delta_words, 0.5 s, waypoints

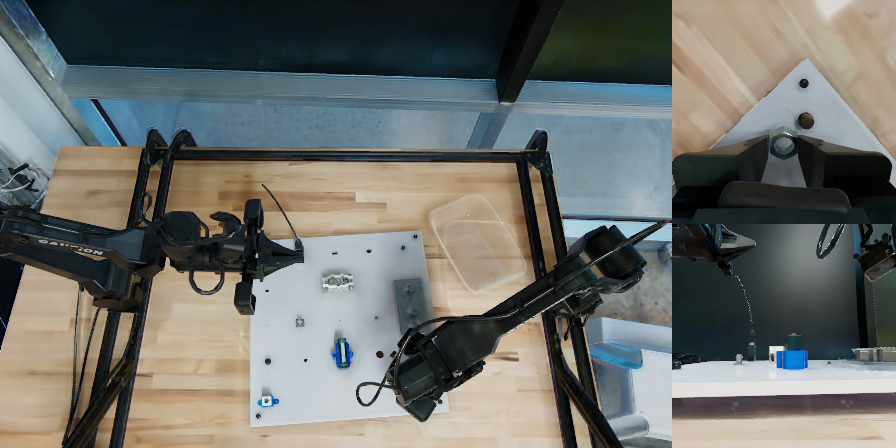R 186 964 144, 1 100 -1, -63 0 -78, 23. Camera 1044, 0 90 43, 100 -1 0

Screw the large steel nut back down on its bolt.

R left 9 down 11 near 16 tipaway 0 close 23
